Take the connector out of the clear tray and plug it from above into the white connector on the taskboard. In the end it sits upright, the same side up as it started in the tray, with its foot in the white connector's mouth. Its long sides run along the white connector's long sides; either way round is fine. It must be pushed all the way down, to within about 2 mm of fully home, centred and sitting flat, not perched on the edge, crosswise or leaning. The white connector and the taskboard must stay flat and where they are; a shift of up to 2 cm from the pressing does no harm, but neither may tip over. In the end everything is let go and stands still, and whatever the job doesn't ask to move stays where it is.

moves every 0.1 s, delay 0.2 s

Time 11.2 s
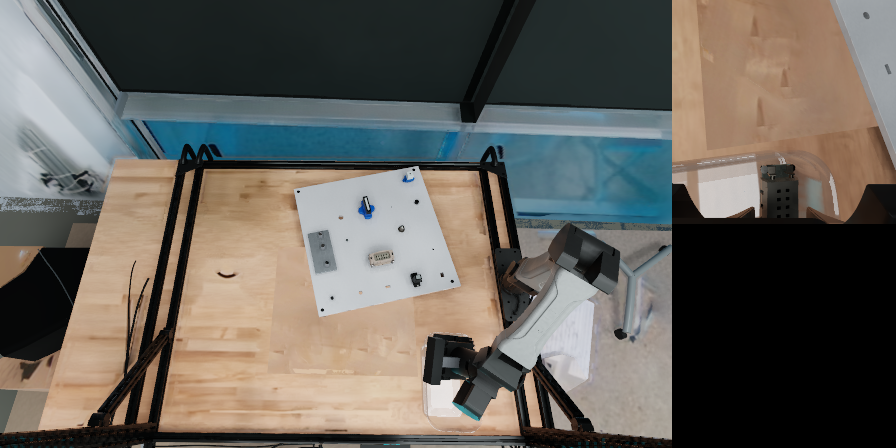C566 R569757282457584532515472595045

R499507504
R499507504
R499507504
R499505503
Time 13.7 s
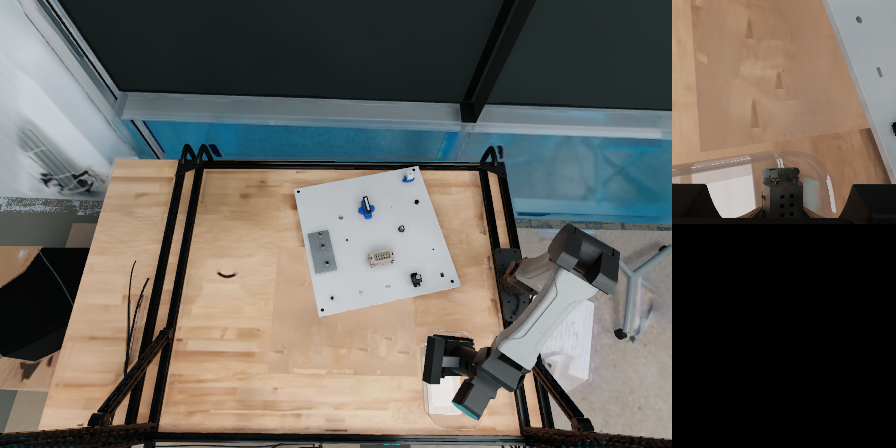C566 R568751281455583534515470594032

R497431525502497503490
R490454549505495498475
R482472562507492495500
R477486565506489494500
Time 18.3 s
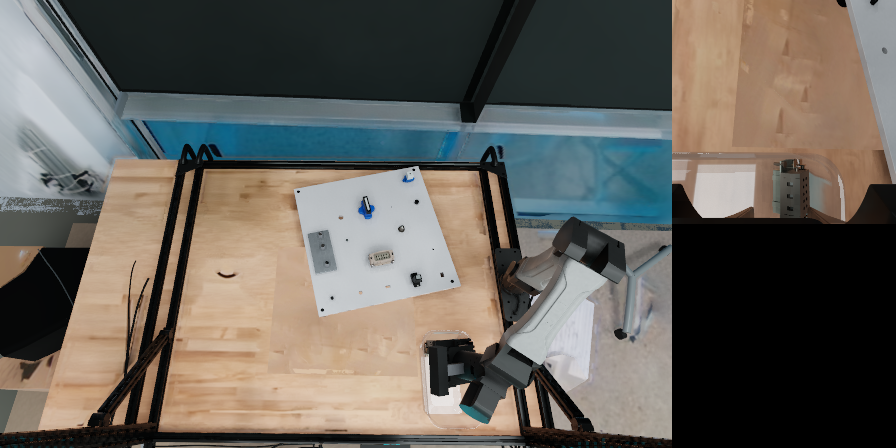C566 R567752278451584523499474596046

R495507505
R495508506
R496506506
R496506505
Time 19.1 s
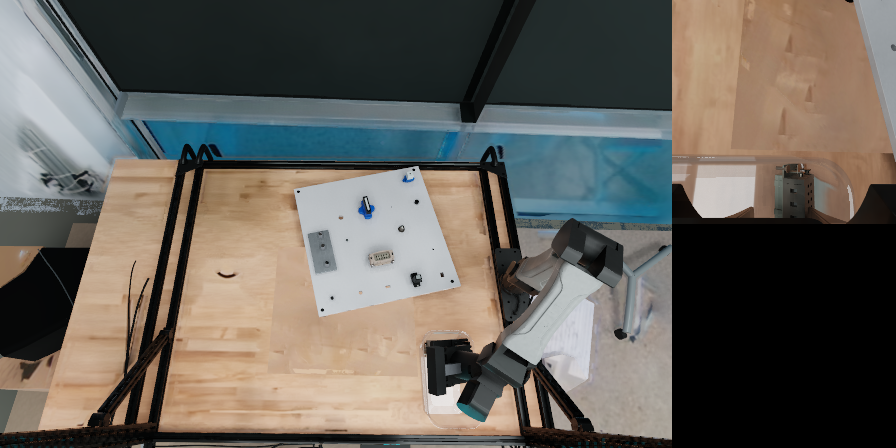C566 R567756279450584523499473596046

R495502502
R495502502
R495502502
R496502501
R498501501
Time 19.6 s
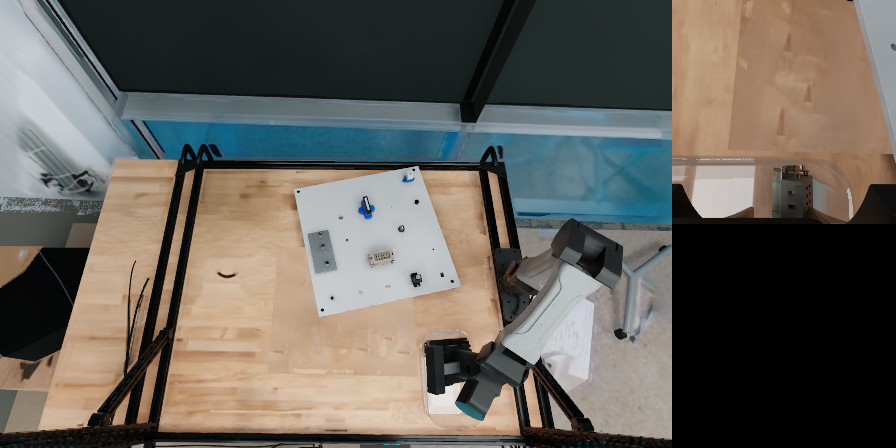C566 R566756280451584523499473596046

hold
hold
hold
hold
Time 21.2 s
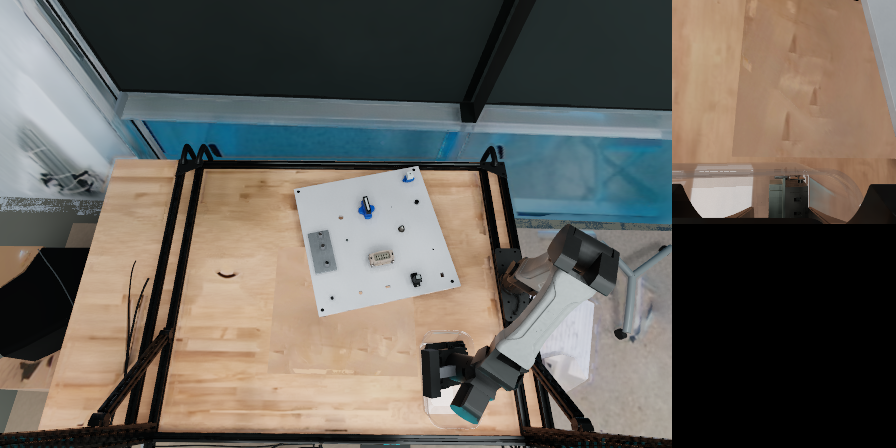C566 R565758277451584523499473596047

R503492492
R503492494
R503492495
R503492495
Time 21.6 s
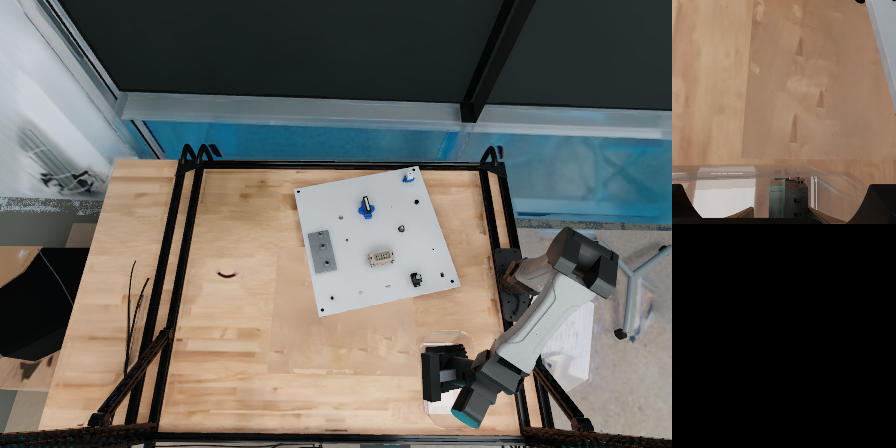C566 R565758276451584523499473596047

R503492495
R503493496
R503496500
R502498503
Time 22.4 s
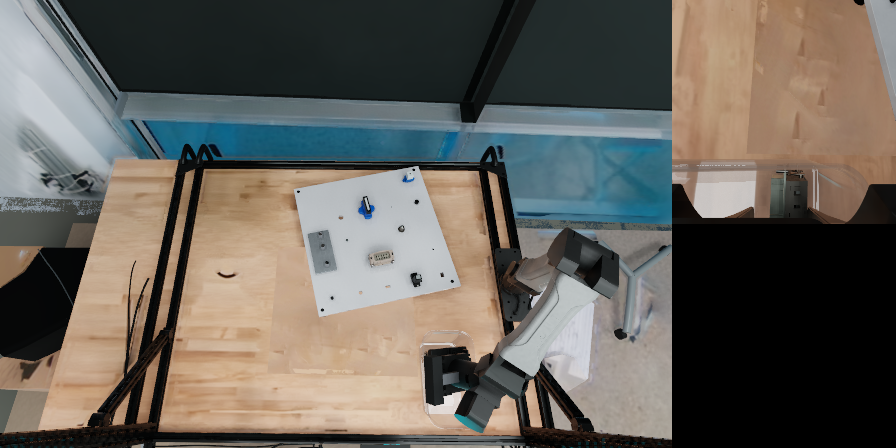C566 R566756275451584523499473596047

hold
hold
R499498502500501501506
R498496504499501501506
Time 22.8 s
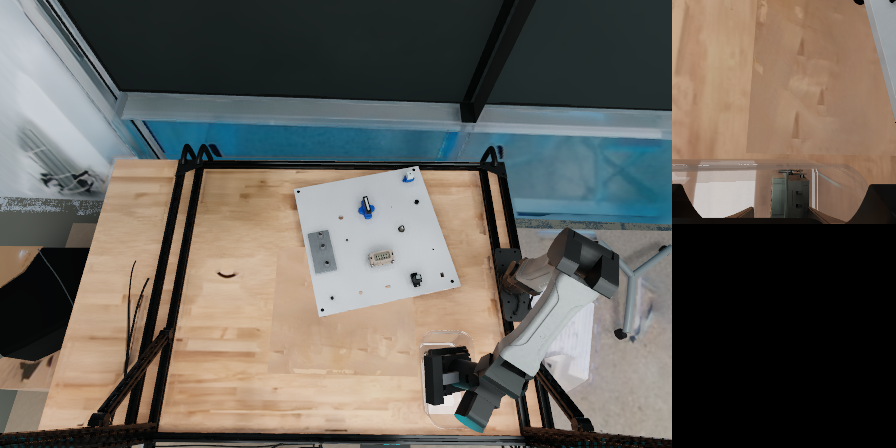C566 R566756275451584523499473596047

R498497506497502501500
R498498508496502501500
R498500507494503501500
R498503507493503501500
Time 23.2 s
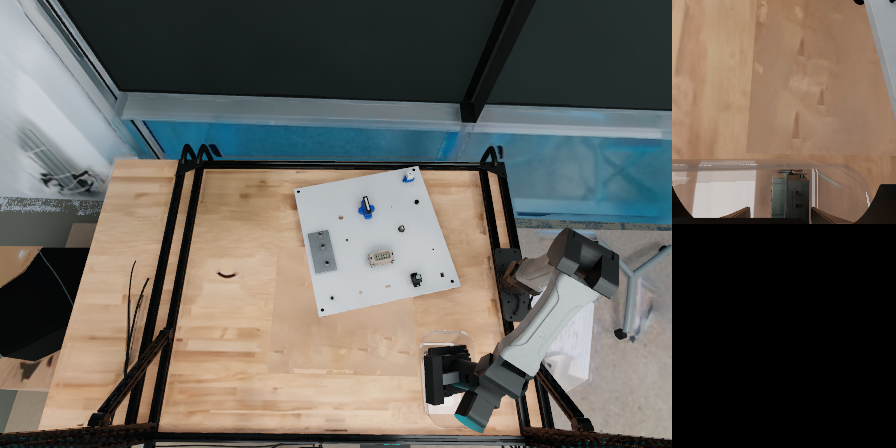C566 R566756275451584523499473596053

R497505504493503501500
R497506501493502502500
R497507499494501502500
R497507499494501502500
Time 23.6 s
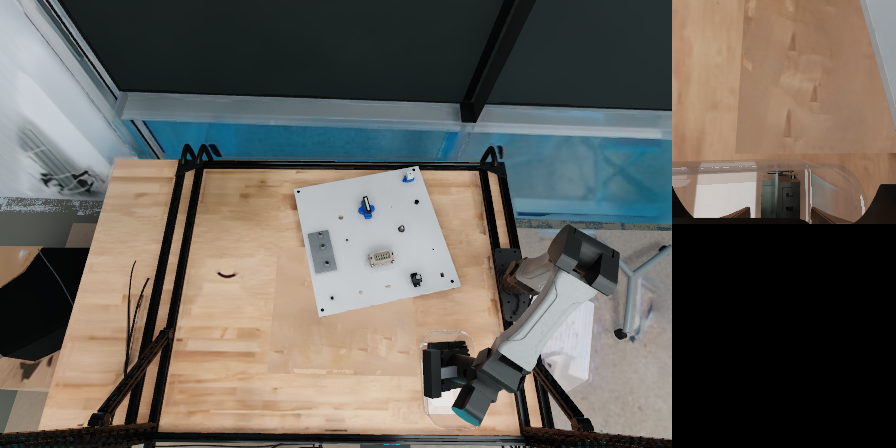C566 R566757277452585524501474596053

R497507500495501501500
R497508501495501501500
R497508501496501501500
R498509502496500500500
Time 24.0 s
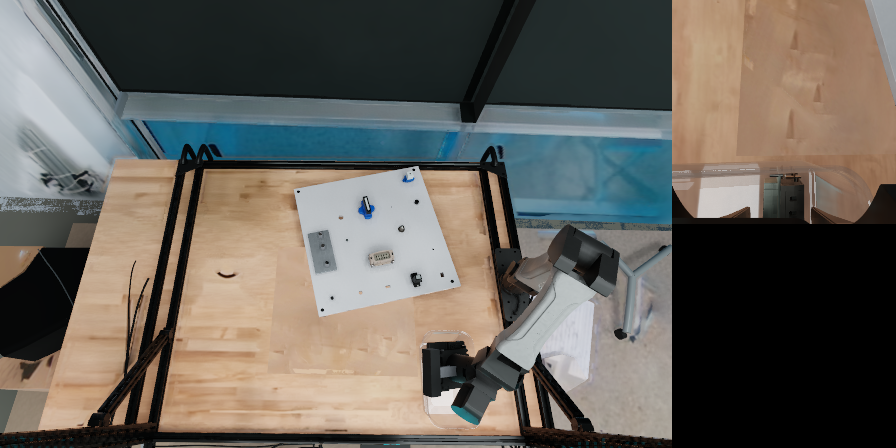C566 R566759277451584522502475597053

R499507502496500500500
R499506502497500500500
R499505502
R499504501
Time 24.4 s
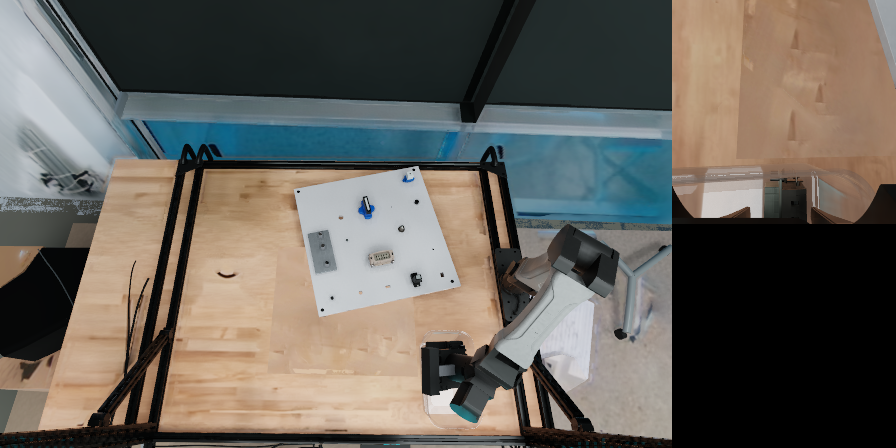C566 R565760277451584522502477597053

R499504502
R500504502
R500502502
R500502502
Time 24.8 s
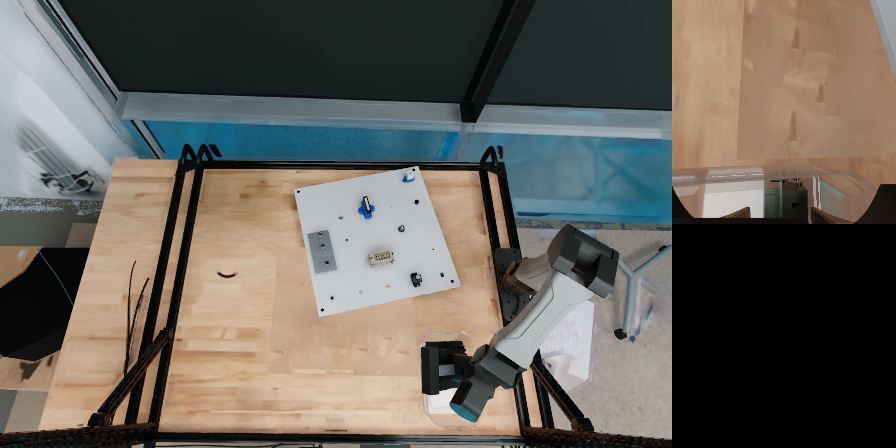C566 R565761277451584521502478597053

R500502502
R500502502
R500501502
R500501502
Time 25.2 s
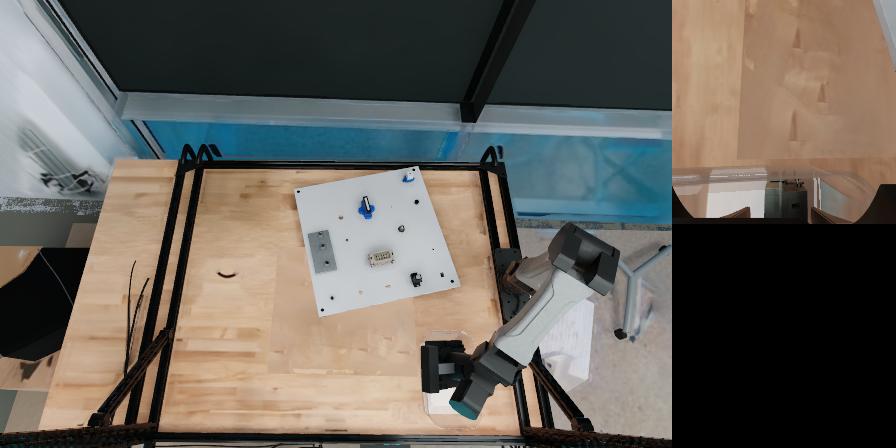C566 R565761277451585519502479598053

R500501502
R500501502
R500501502
R500501502
R500501502
R500501502501501500460
R500501502501501500460
R501501502501501500461
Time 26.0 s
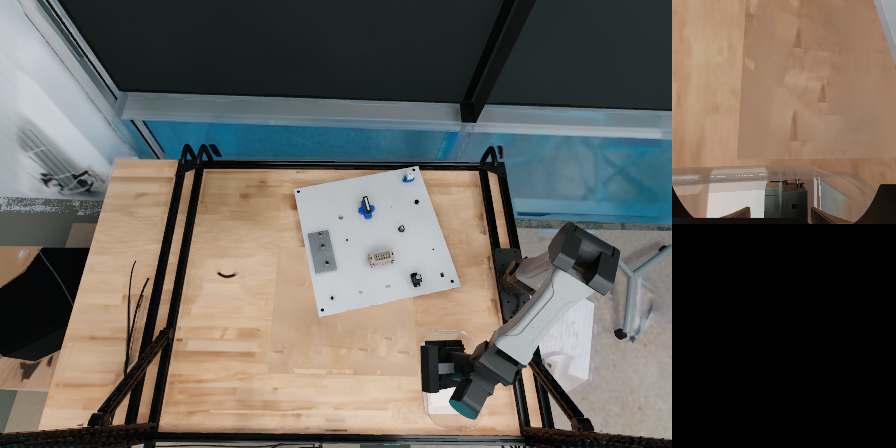C566 R565761277451585518502480598039

R501500500501500500470
R501500500501500500470
R501500500501500500470
R503498500
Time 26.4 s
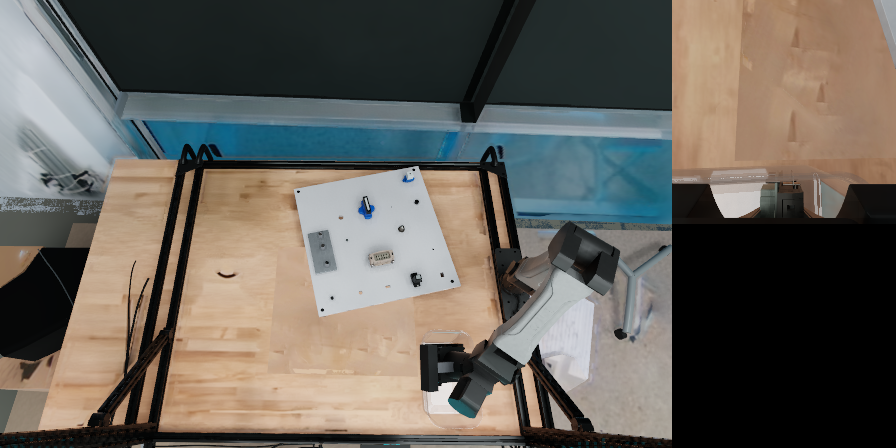C566 R565761278451585519503480598030

R505497500
R507494500
R510491501
R512485501
R513480501
R511472500
R508465498
R504459495497501502490
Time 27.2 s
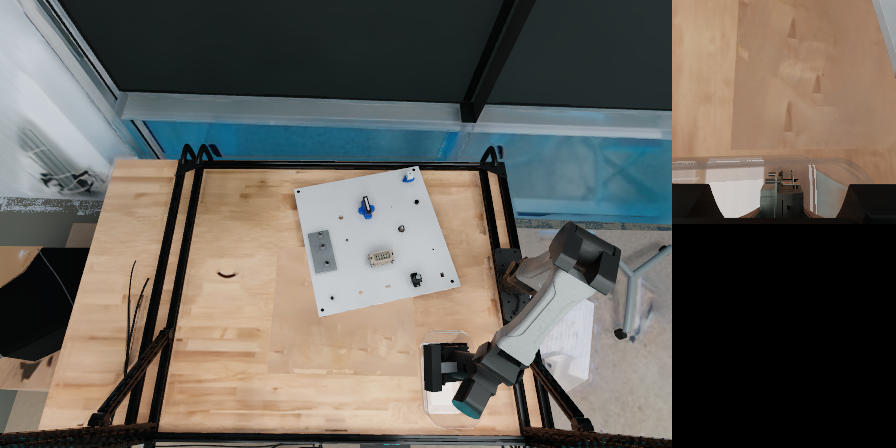C566 R569760279453585522502476597030

R501455493497501503490
R495446493497504503490
R492439495498506502490
R477445497498511502490
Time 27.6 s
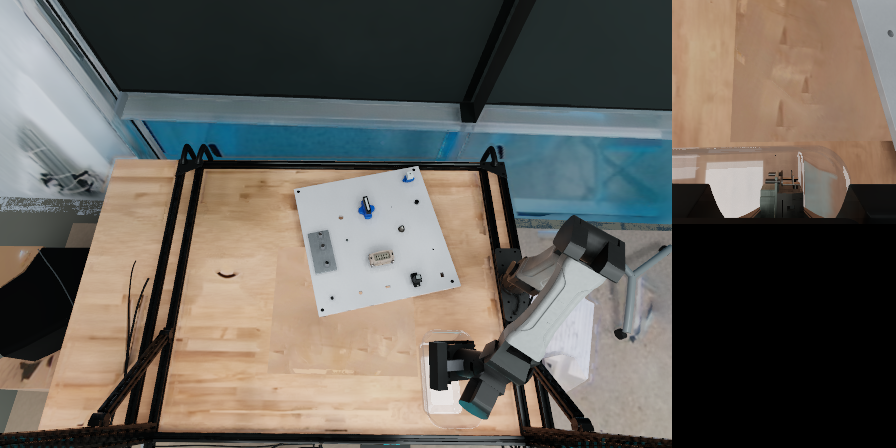C566 R569751278453586522504477597030

R464457501499516501490
R454477508501520500490
R451493509503521498490
R452498507503520498490
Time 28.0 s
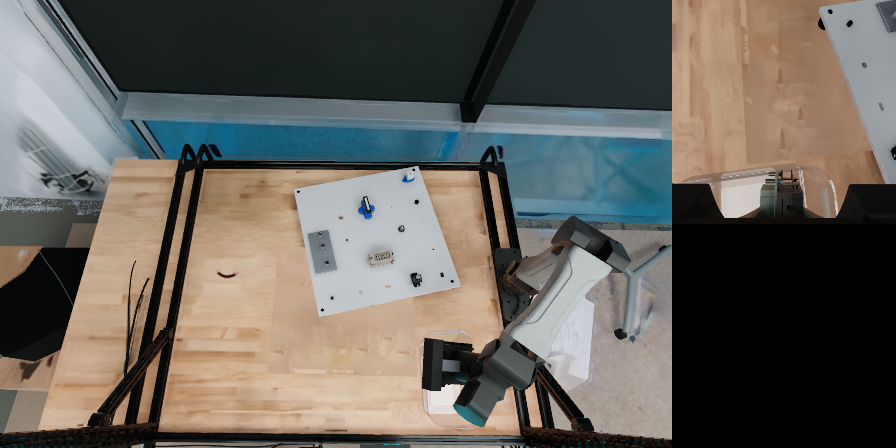C566 R557737275453585524518482597030

R449495503501520500490
R448496501500521502490
R448499502500521502490
R453510504501521501490
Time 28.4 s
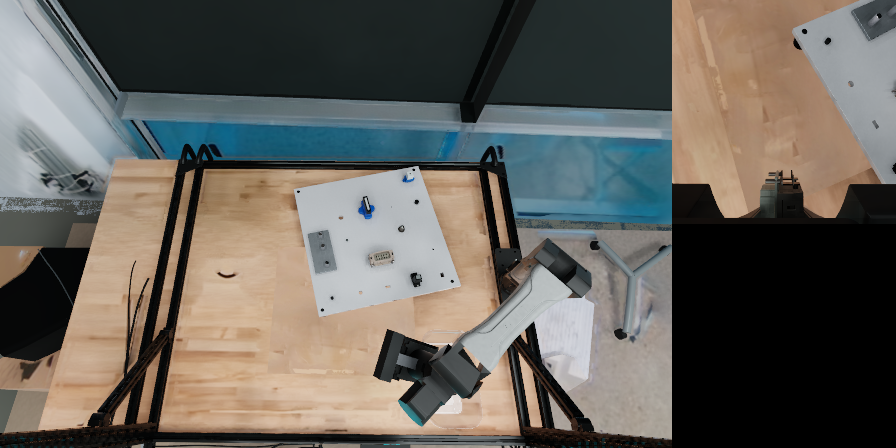C566 R540740276462586534537480591030

R456518506502521500490
R464526506503520499490
R468530506503519499490
R475527505503516500490
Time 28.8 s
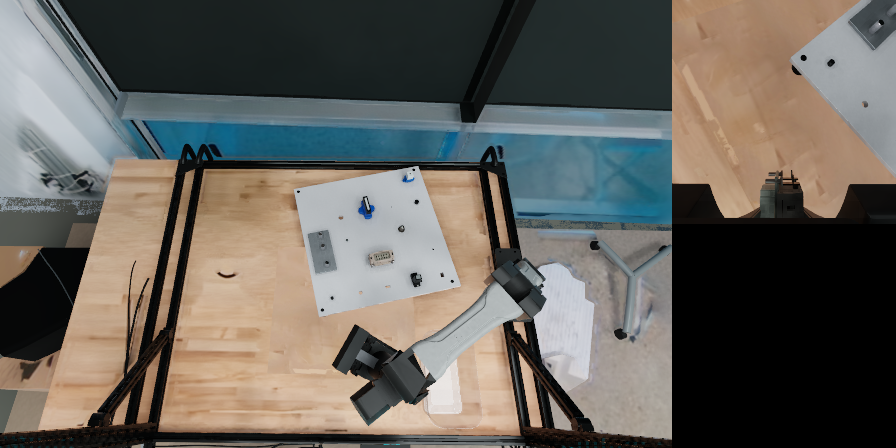C566 R521749276471586542557481580030

R480521505502514501490
R486511505502511501490
R489504504502509501490
R493498504502506501490
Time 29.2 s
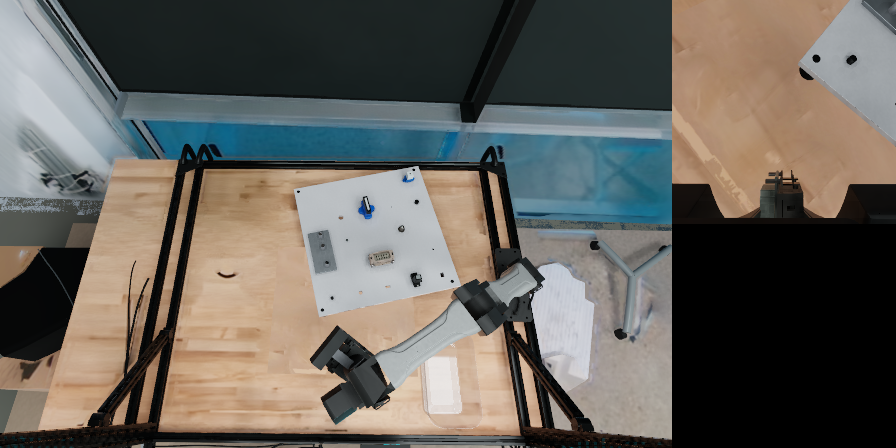C566 R515759276477586546566479572030

R497495504502504501490
R501494506502502500490
R500494505
R499494504
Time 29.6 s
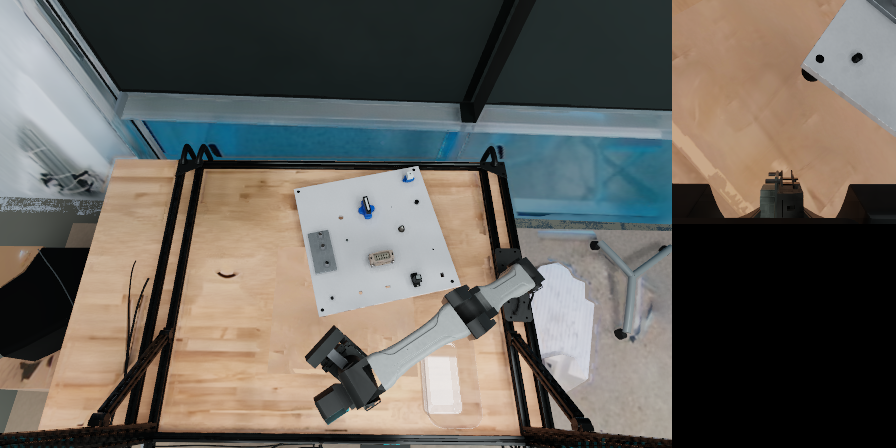C566 R514760276479586547569479570030

R499494504
R498494504
R498495503
R498497502
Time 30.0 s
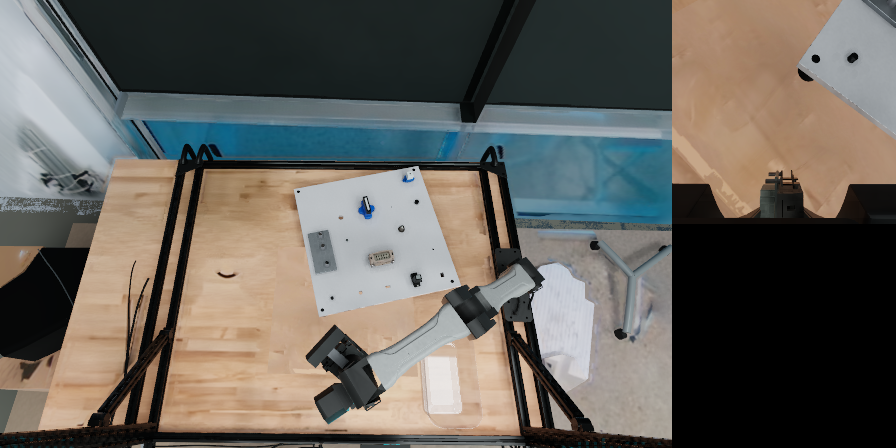C566 R514759277479585548569479569030

hold
hold
hold
hold
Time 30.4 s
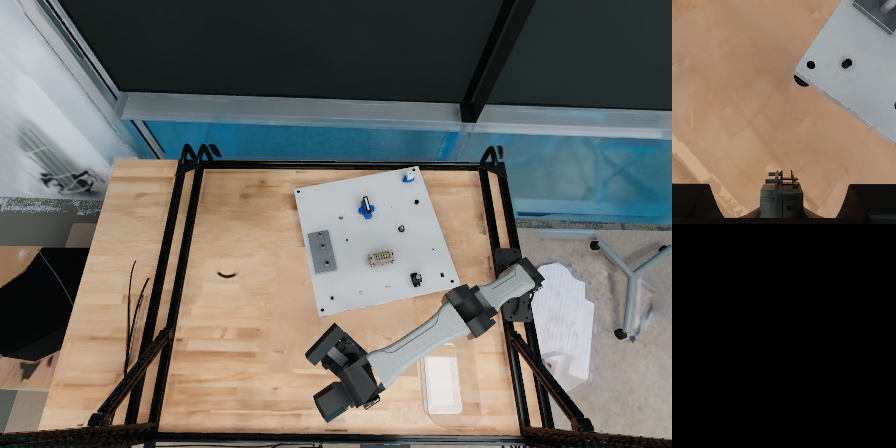C566 R514758278479585548570478568030

R499503498499500501490
R500506498
R500506498
R501509499499500502490
R499510498498500503490
R498509497497500504490
R493501494495500506490
R492501493495500506490
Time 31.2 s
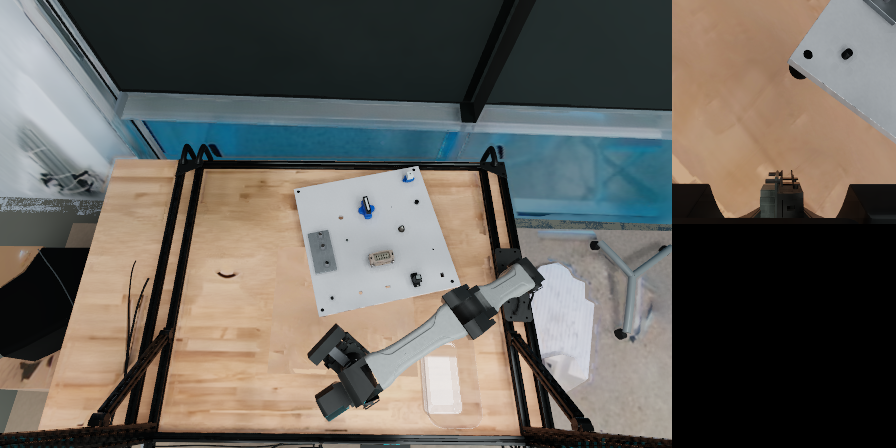C566 R516763279481584550569475568030

R492503493495500506490
R492502493495500505490
R492502493496500505490
R492502493496500505490
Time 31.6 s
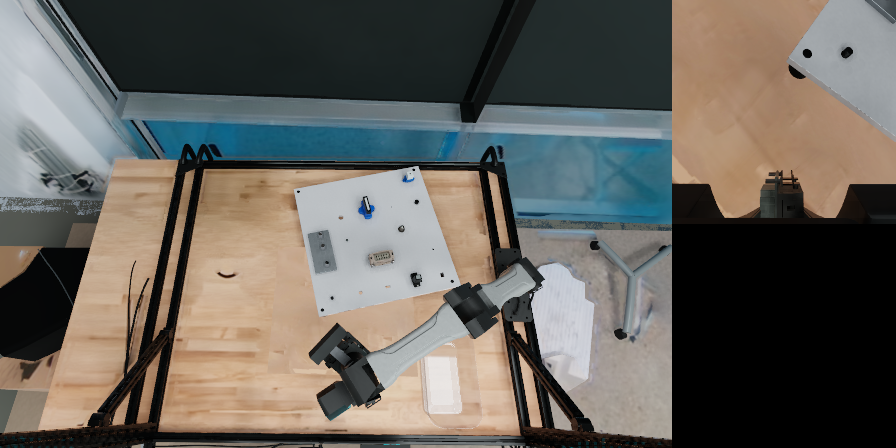C566 R516763279480585550570476568030

R492502493496500505490
R493502493496500505490
R492502493496500505490
R492502493496500504490
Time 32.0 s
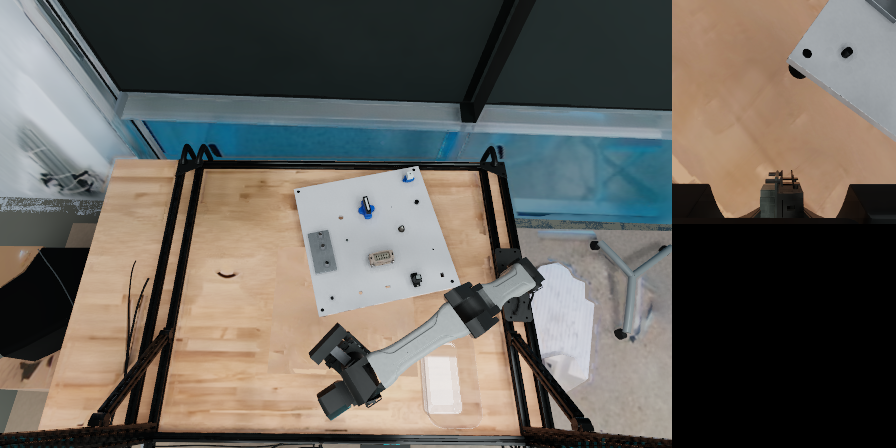C566 R516763279480585549570477568030

R493502493497500504490
R493502494497500503490
R495502495497500502490
R496502496
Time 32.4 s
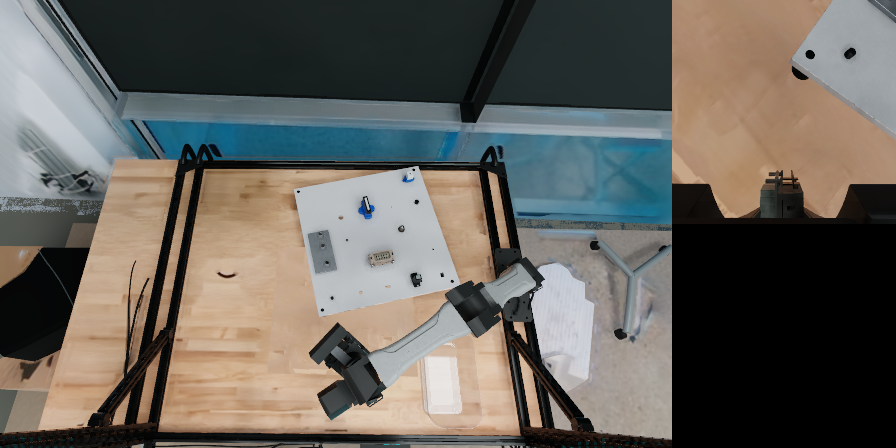C566 R515763279478585548570479568030

R498502496
R499502497
R500502498
R500502498
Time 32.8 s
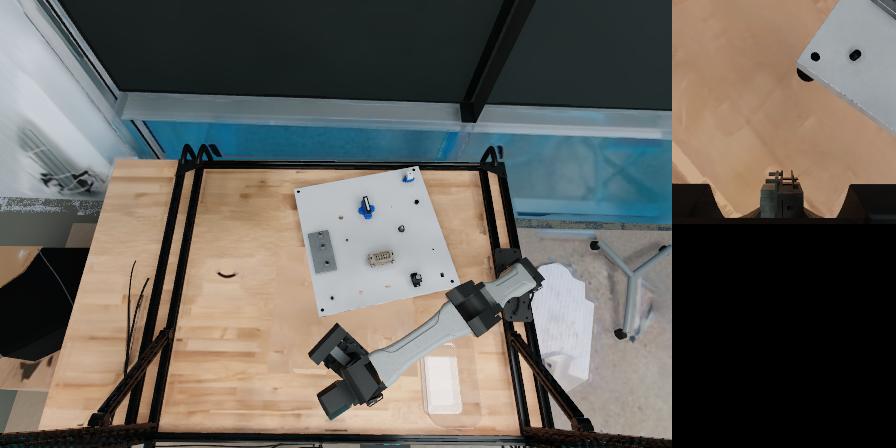C566 R514763278476585547570481569030

R500502498
R500502498
R500502498
R501502498
R500502499
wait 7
R500502499500500500517
R500501499500500500517
R500502499500500500516
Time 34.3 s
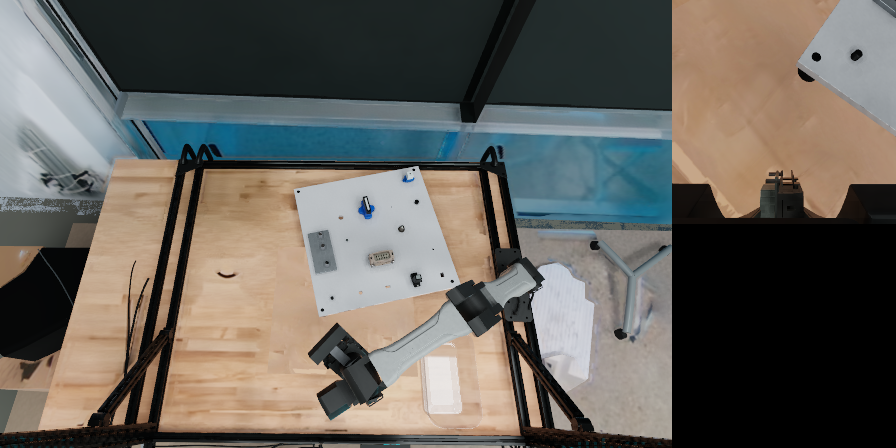C566 R514763278476585547570481569030

R499502499
R499502498
R499502498
R499502498
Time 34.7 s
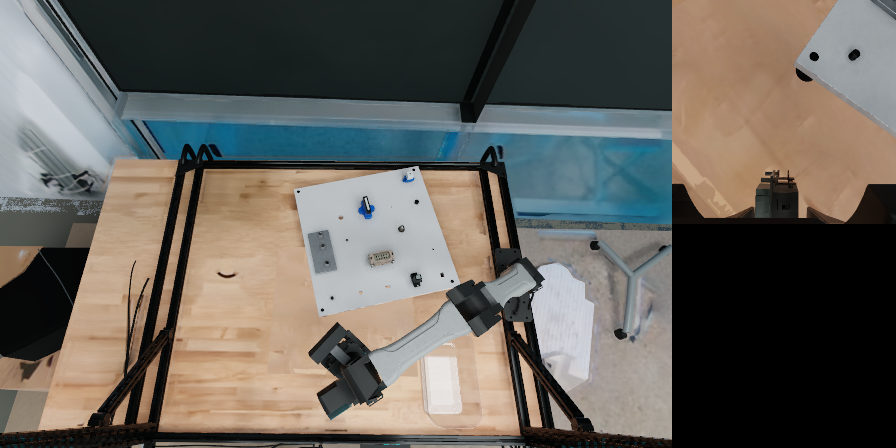C566 R514763278477585547570481569045

R499498498499500501507
R499495498499500502507
R500489498497500503519
R500484497495500505516
R499478495493500507519
R500472495492500509509
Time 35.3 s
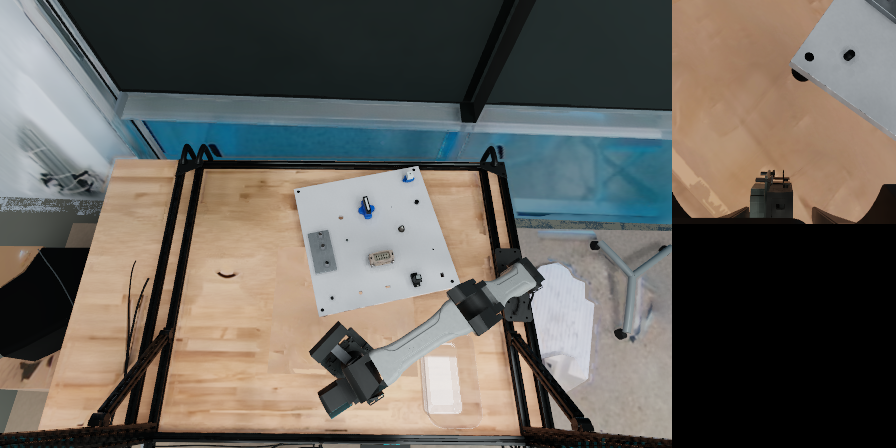C566 R515762279477585547571481568065

R502470498495495508507
R505469503498489506500
R507469506502482506500
R509470508504476506500
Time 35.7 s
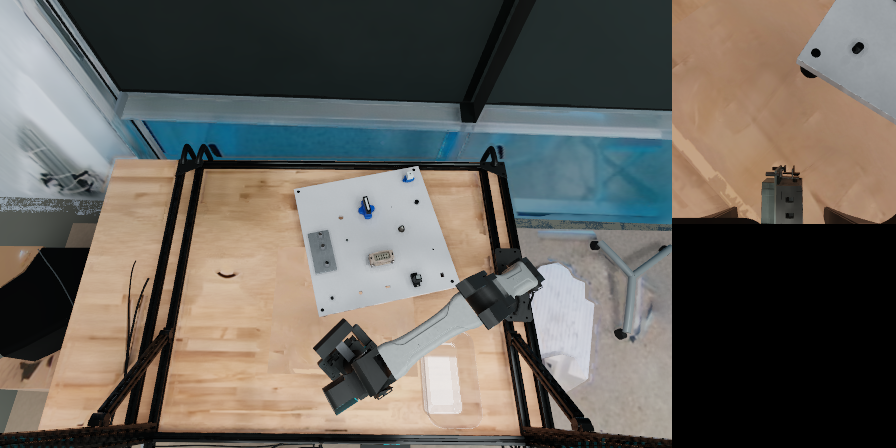C566 R513760276468587538572496570075

R509471508506472507500
R506471508506470508500
R503472507506469509500
R503474505506469509500
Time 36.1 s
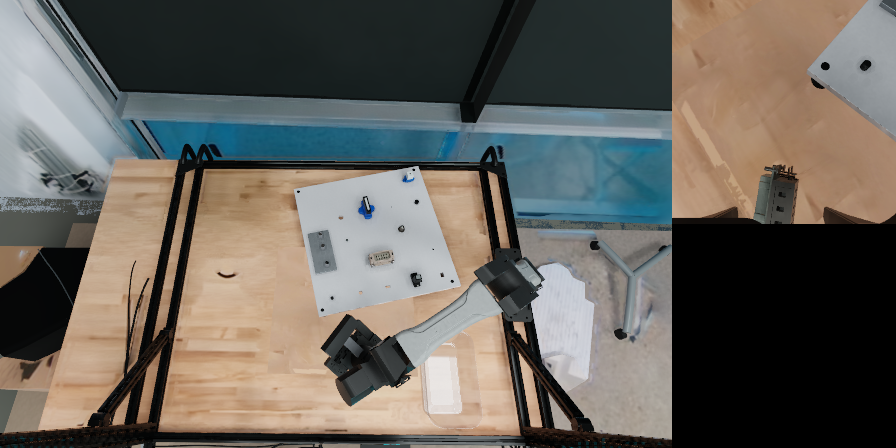C566 R515757278454584530557502582074

R503476505506469509500
R504478505506468509500
R504480506506468508500
R503481507506469508500
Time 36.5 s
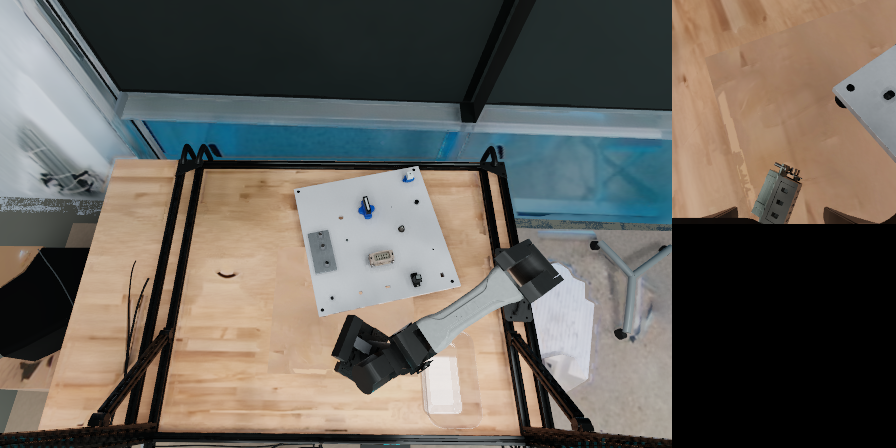C566 R516755278439578515532507594074

R502482509505470509500
R503484509505470509500
R505485508506469508500
R504486506506469508500
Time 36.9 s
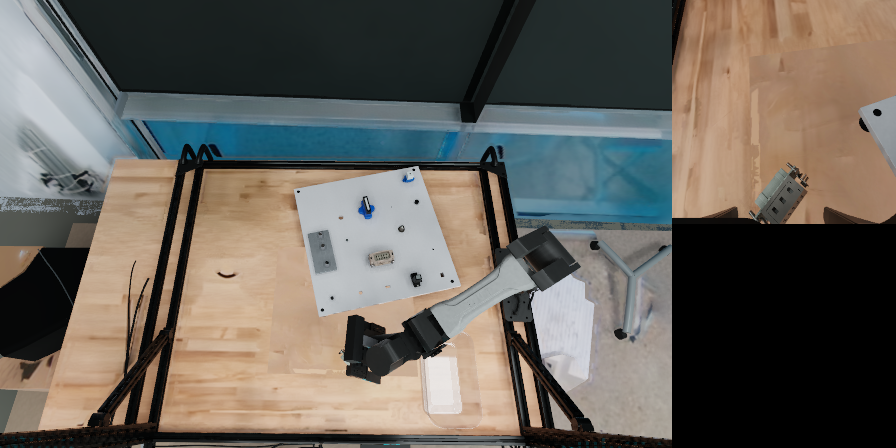C566 R516753279430571497505510599074

R505487506505469508500
R507490506505469508500
R508492506505469508500
R509493505505469508500
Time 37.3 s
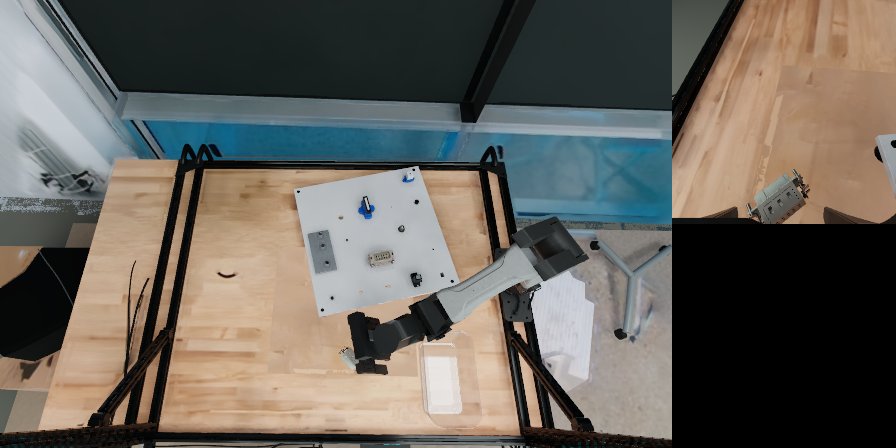C566 R516752280427564475475510596074

R509493504505469509500
R509493504504469509500
R510494504504471508500
R510494503504474507500
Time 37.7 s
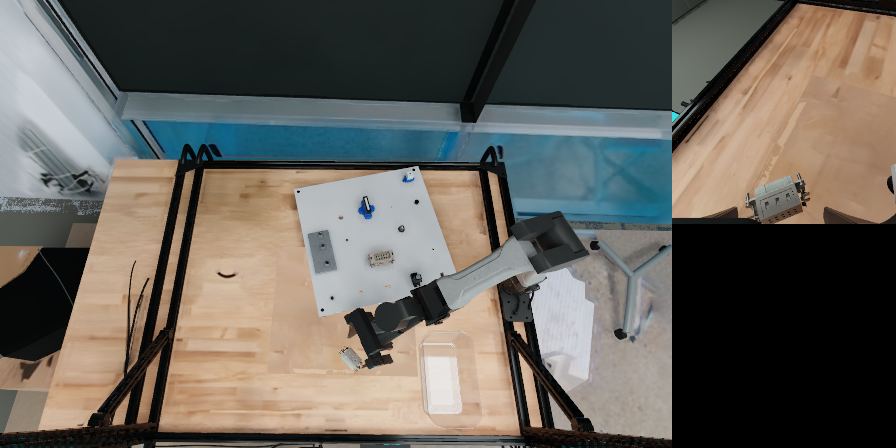C566 R516752281430558457453508588074

R511496502505479505500
R512499502505483503500
R512502503505488500500
R511504506506493498500
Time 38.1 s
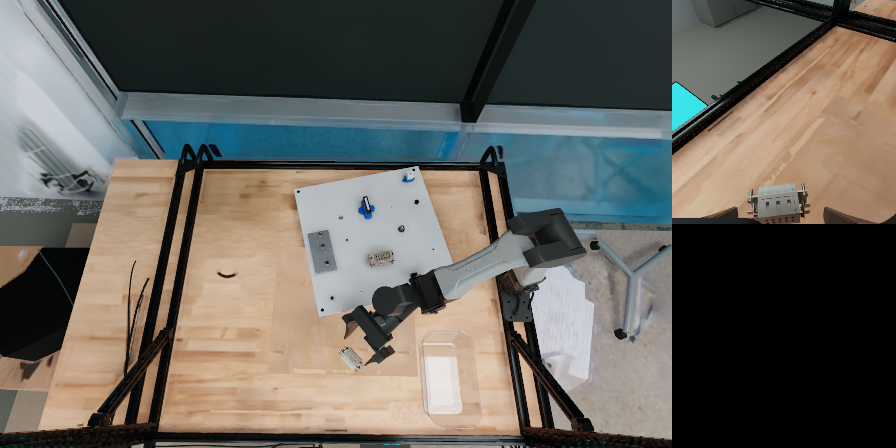C566 R515750280436551443435504576074

R511506507506496497500
R510506507506498497500
R510506508506498496500
R510506508506499496500
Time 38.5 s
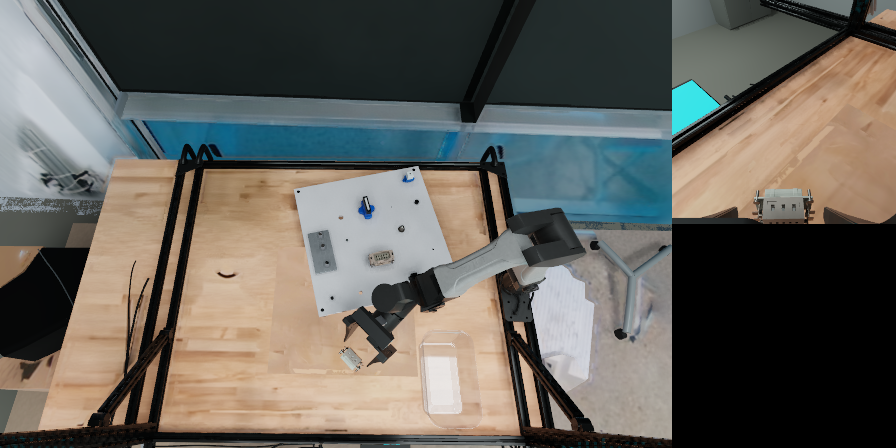C566 R516749280438550439431502573074

R510506507505500495500
R510507506503501494500
R509508505503501494500
R508509504502501494500
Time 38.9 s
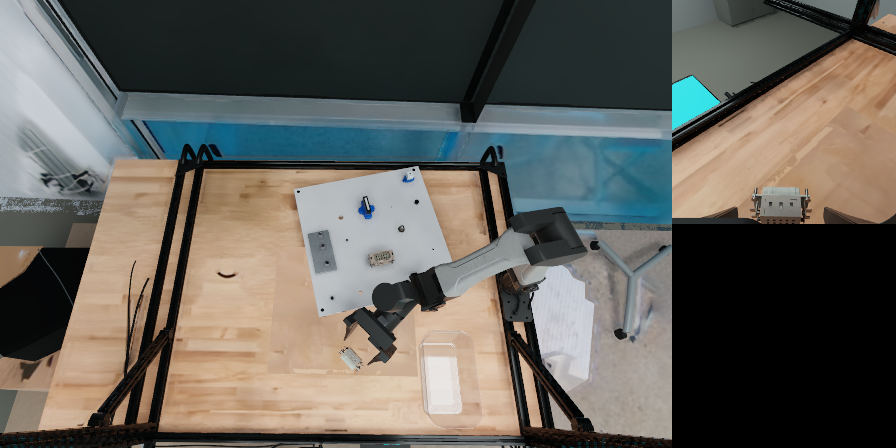C566 R516749281438550440430499571074

R506508504502501495500
R503504503501501497500
R500501502
R498499501
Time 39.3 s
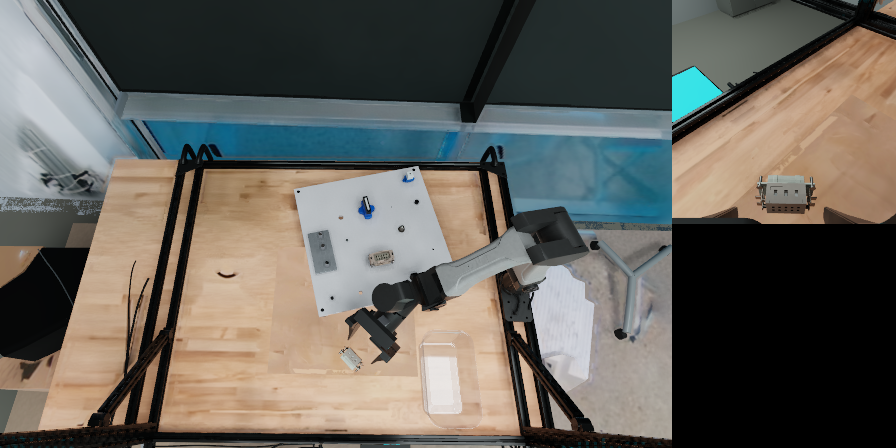C566 R519751281441555441430502571074

R497498500
R497497499
R497497499
R497497499
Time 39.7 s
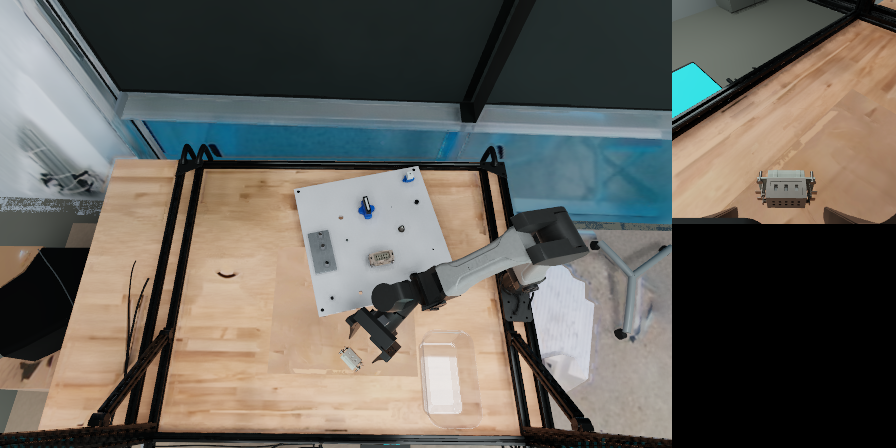C566 R519752282441556441430502572074

R498497499
R498497499
R498497499
R498497499
R495503498
R493507497499501502500
R491509496
R491513496
R494518495
R495520495
R497517495
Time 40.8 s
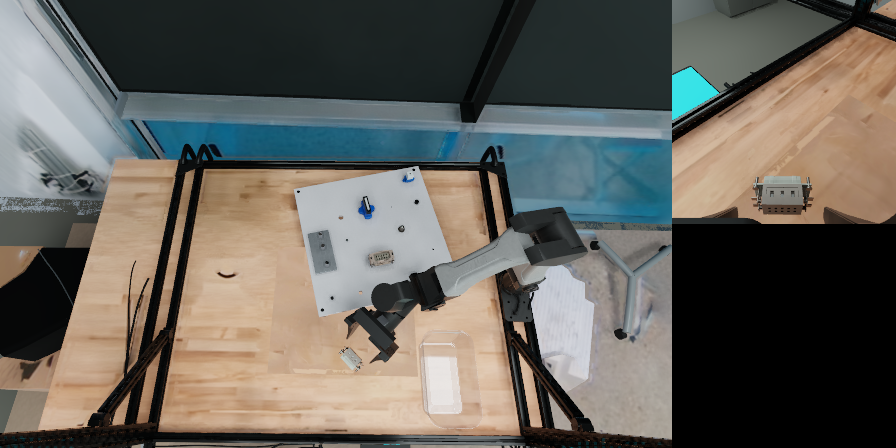C566 R517752282440554441430501572074

R497517494
R497517493
R498517494
R499516495
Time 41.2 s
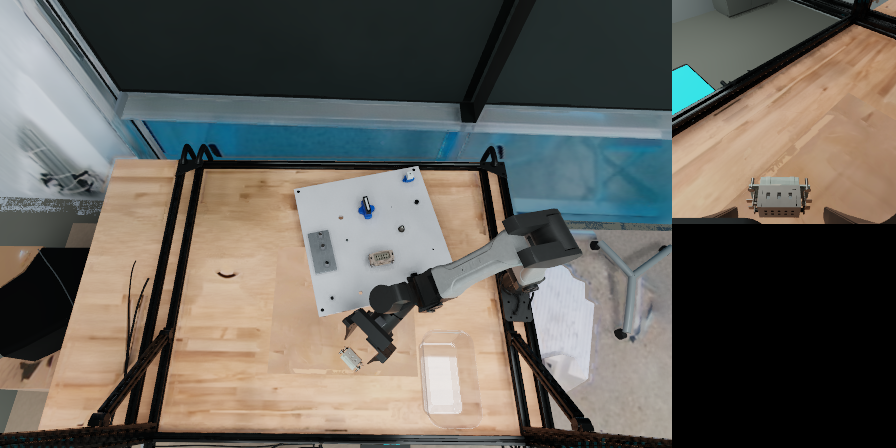C566 R516754282439553441431500572074

R499513495
R499512495
R500513495
R500513496
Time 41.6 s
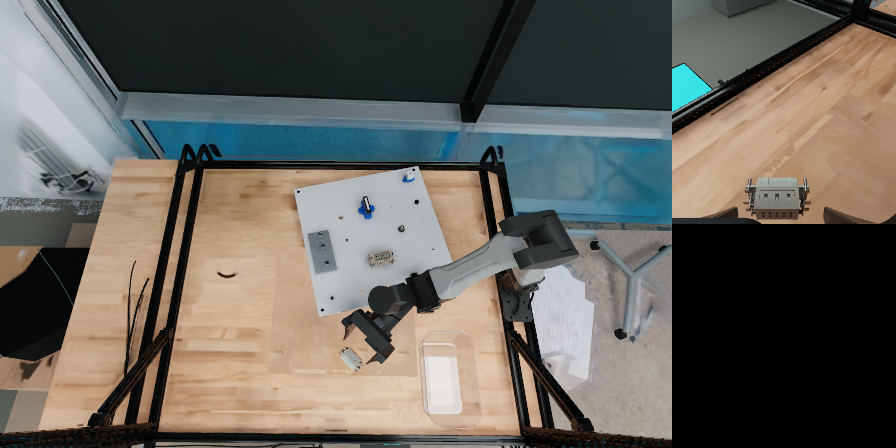C566 R516754282439553442431500572074

R501511496
R501505496
R500500496
R501499497
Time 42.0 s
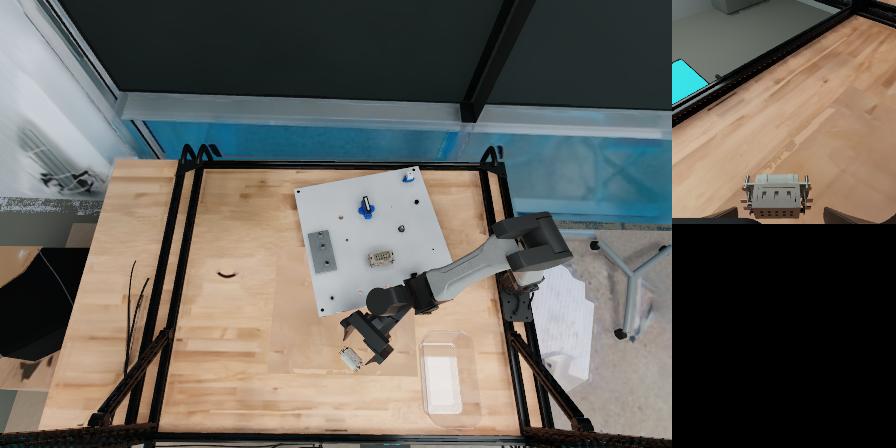C566 R515758281439554442431502573074

R501501498
hold
hold
hold
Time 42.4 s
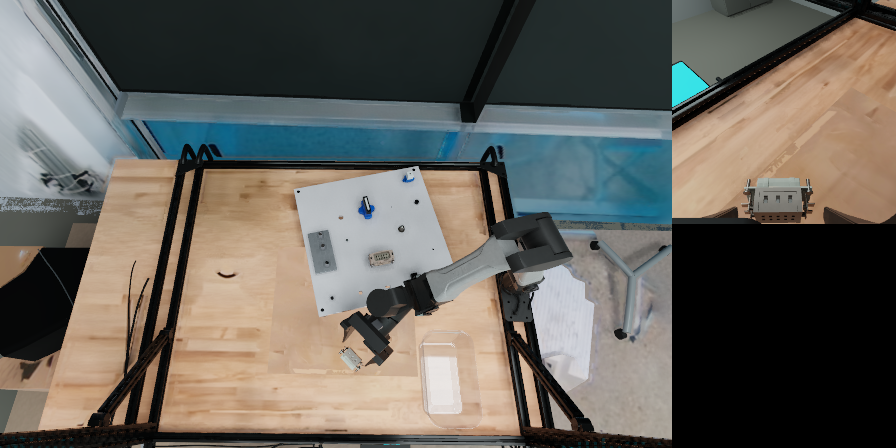C566 R515757281439554442431501573074

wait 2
R502501499
R503502498
R501504497
R499506496
R496507496
R494506496
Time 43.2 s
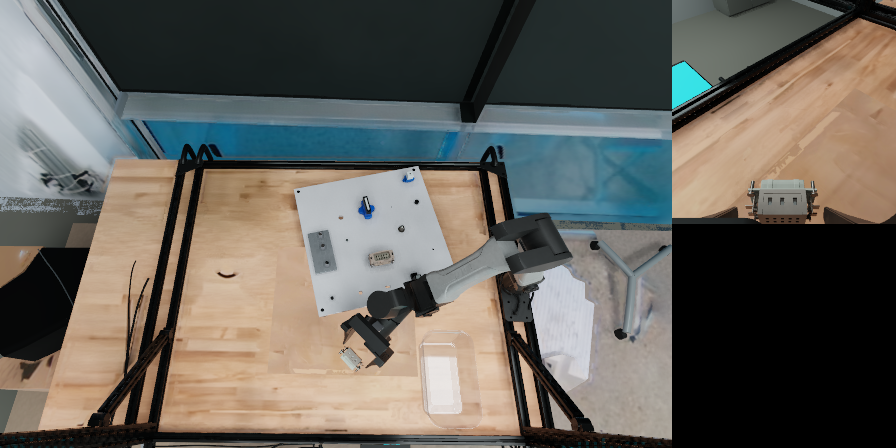C566 R516758279440554441431501572074

R493500496
R490496495
R488495494
R489495495
